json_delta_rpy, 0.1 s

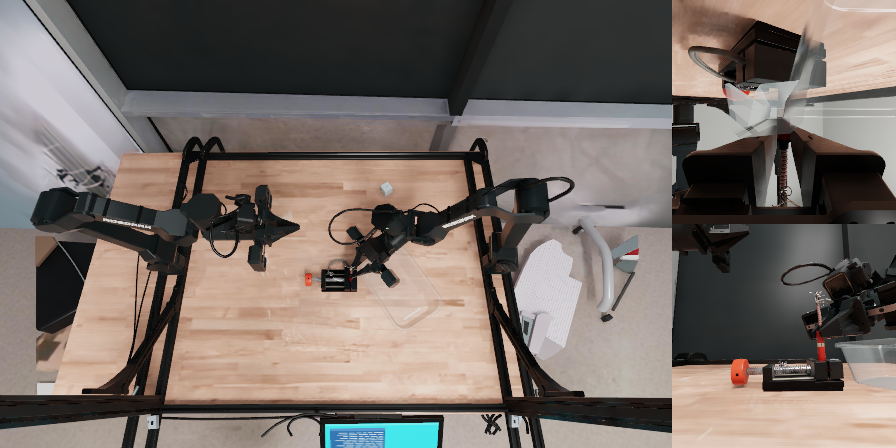R 410 50 75, 74 51 -43, -57 82 1, 10. Camera 452 344 1028, 0 -42 -91, -100 -1 0

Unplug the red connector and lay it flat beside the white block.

{"arm": {"position": {"x": 0.2, "y": -0.2, "z": 25.9}, "grip": 0.00}}
